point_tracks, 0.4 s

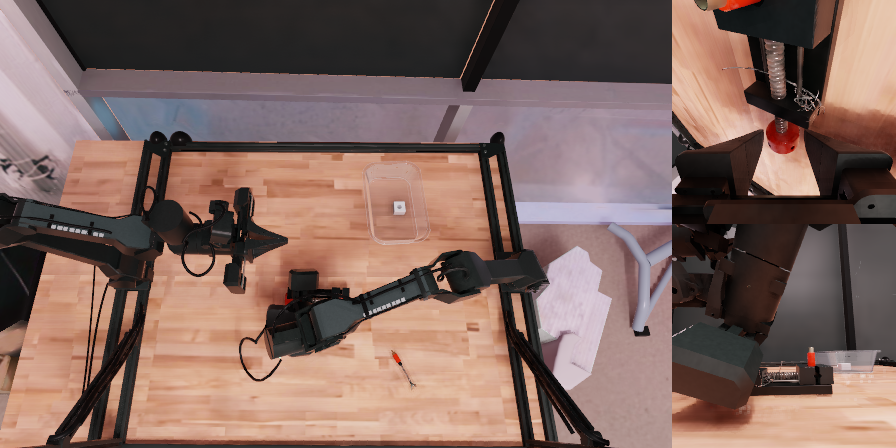R -100 176 1023, -40 -17 90, -7 99 15, 39. Camera 1037, 4 -39 -92
0: (310.5, 320.7, 0.915)
1: (292.8, 289.1, 1.019)
2: (291.2, 314.2, 1.028)

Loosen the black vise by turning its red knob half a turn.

0: (310.5, 322.5, 0.916)
1: (292.6, 294.5, 1.020)
2: (291.8, 307.9, 1.026)
